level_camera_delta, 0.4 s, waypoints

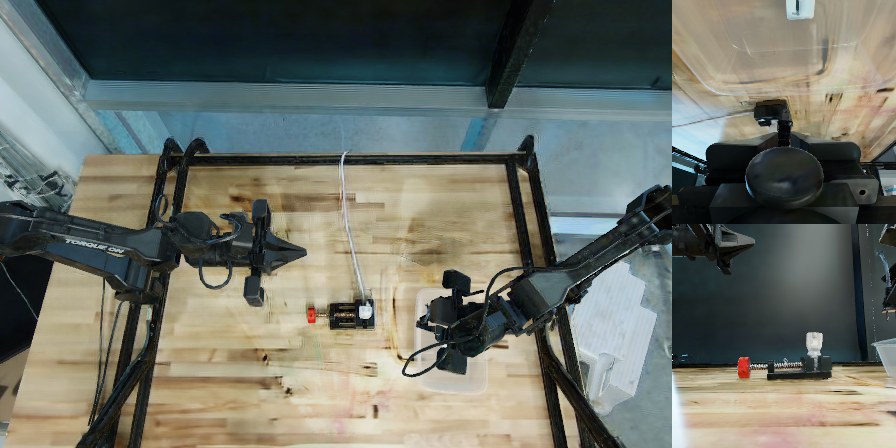R 164 915 209, -63 77 13, -16 3 -99, 13. Camera 1038, -1 91 43, 100 2 0

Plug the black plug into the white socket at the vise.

R435499521500487500487
